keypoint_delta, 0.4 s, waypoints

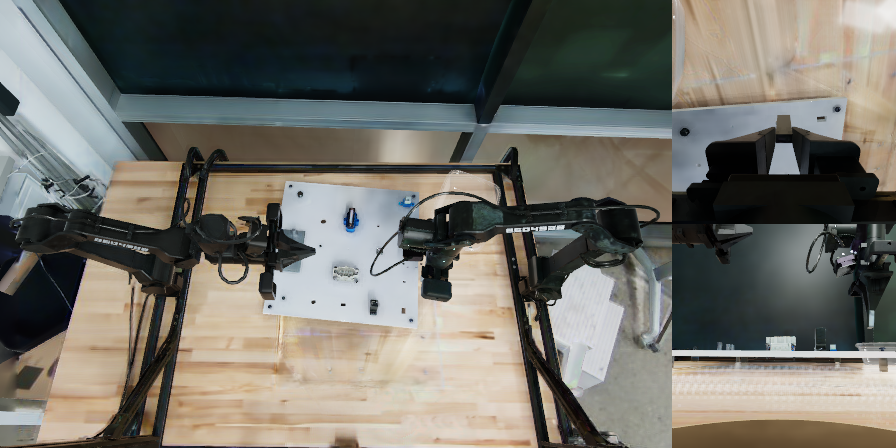R 211 915 304, -9 99 -8, -15 -9 -99, 16. Camera 1044, 0 91 42, 100 0 0

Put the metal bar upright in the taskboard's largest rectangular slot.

R472519456490497481497499512
